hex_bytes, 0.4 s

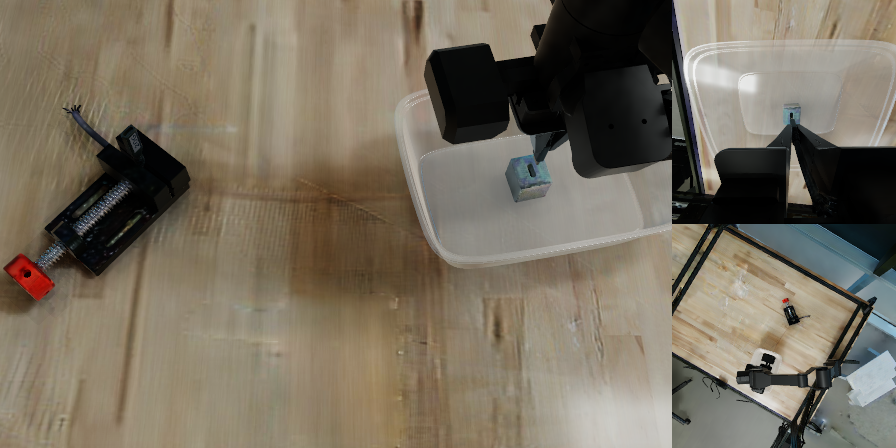R 160 485 323, 0 100 0, -98 0 -19, 4. Camera 552, 1 89 46, 100 -2 0

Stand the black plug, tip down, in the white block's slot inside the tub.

80E8008528007FF818FFF
